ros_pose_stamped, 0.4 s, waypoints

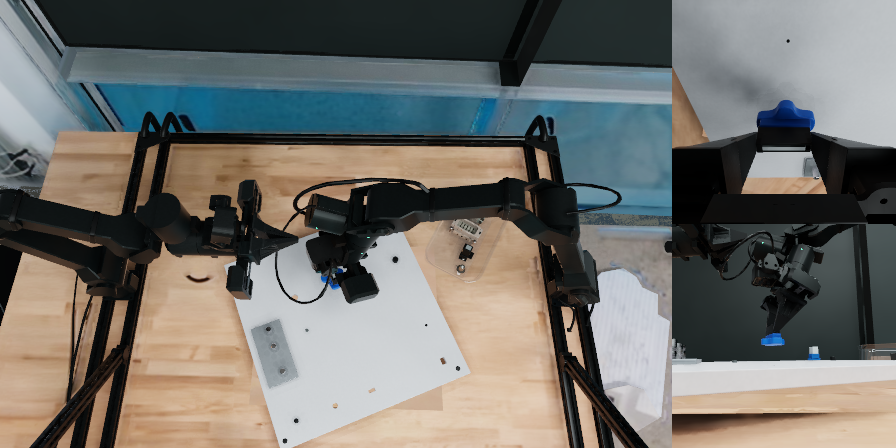R 478 -9 96, 35 15 -93, -38 92 0, 47. Camera 456 314 1014, 2 -42 -91, -100 -3 -1
pose: {position: {x: 0.4784, y: -0.0087, z: 0.0959}, orientation: {x: -0.190, y: 0.963, z: 0.039, w: 0.189}}
gripper: {position: 0.0471}

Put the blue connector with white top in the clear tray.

pose: {position: {x: 0.4455, y: -0.0189, z: 0.1245}, orientation: {x: -0.190, y: 0.963, z: 0.040, w: 0.190}}
gripper: {position: 0.0341}
